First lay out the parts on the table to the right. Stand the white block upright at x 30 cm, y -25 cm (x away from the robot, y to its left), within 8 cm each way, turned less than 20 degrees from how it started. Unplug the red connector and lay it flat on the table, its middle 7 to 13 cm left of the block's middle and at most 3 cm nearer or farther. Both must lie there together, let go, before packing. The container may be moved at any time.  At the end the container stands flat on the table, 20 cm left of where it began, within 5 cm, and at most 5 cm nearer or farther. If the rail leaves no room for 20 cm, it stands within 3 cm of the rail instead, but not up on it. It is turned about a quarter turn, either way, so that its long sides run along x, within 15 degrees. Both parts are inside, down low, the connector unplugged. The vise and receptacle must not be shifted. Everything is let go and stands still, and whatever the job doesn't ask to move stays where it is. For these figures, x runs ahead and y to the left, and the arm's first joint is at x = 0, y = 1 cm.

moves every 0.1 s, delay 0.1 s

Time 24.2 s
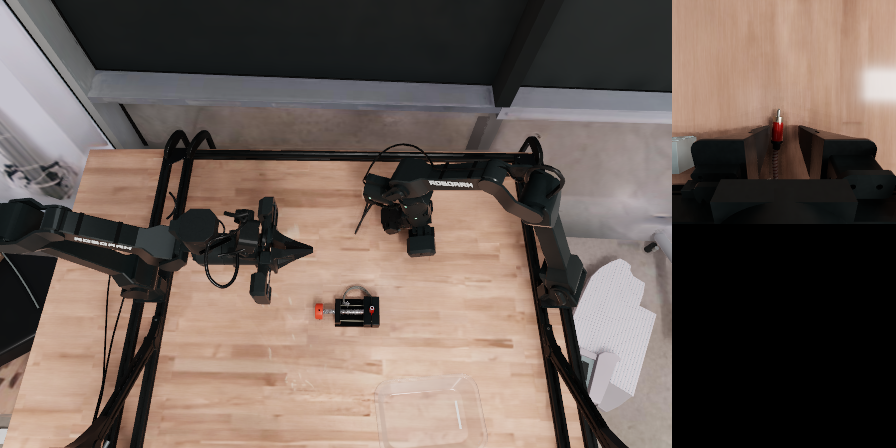C565 R551763367532595500498501400027

R495473521500499508528
R492478542501498515528
R489490556501498520517
R489499557501498520500
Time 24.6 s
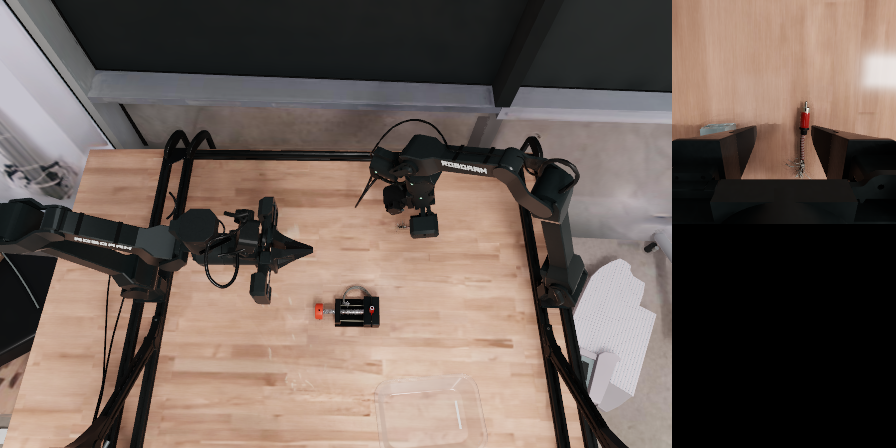C565 R549755377520598500500500400053

R491502543500498516500
R493501530501498511500
R496499513501499505500
R500499504
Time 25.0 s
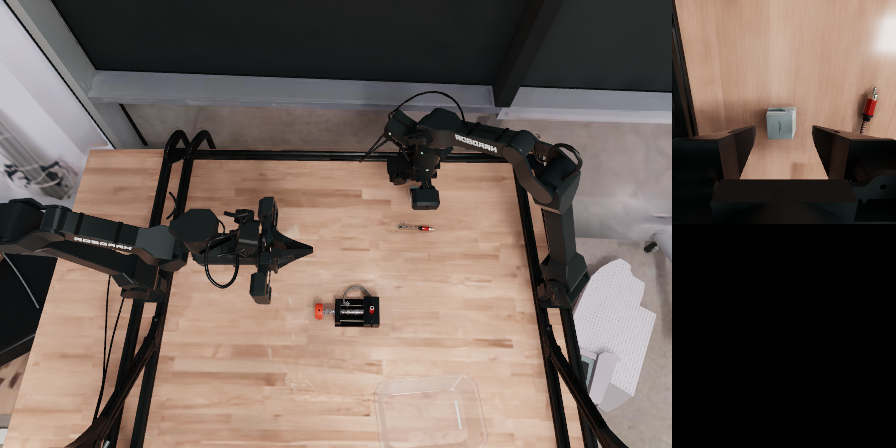C565 R546756393501600500502500400054

hold
hold
hold
R499506500
R499514500
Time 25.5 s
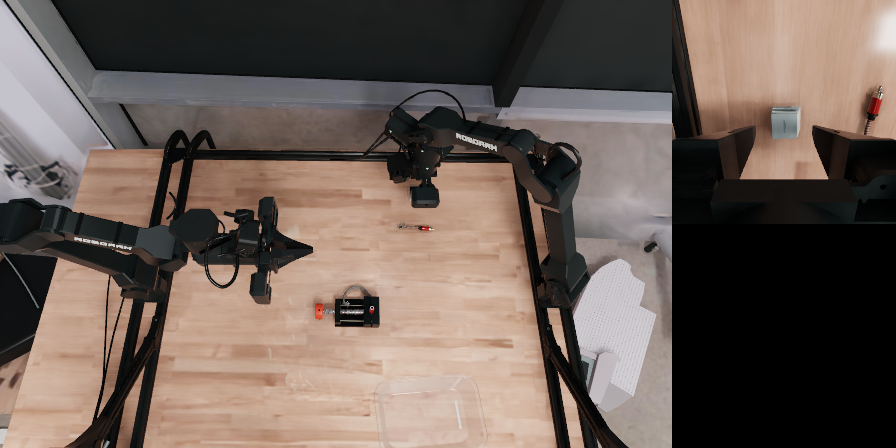C565 R546756393500600501502501400054

R500516499
R500514500
R500508500500499500464
R501503500500499500464
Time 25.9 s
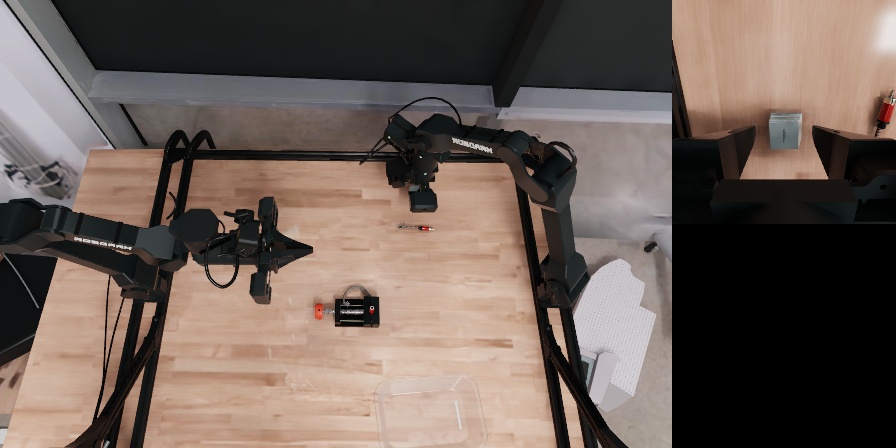C565 R546761393500600501502501400049

R501500499500500500475
R500500500500500500490
R500500500500500500490
R500500500500500500490
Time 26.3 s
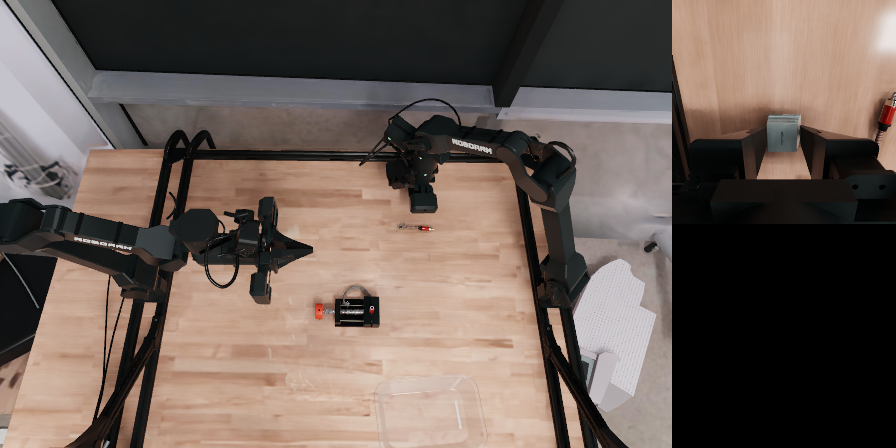C565 R546762393500600501502501400030

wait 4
R500488500
R500476500
R500461492
R501452484
R502465461
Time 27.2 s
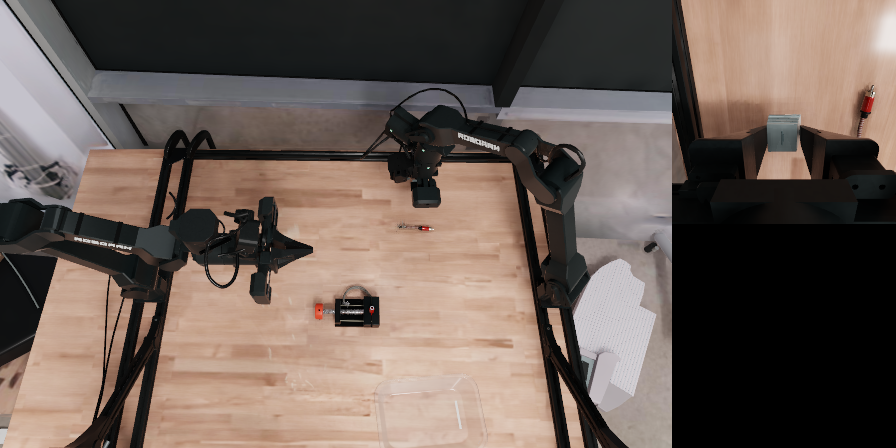C565 R546751391500600501502501400029

R504483443500499500490
R506496433
R505497434499499500490
R505497434
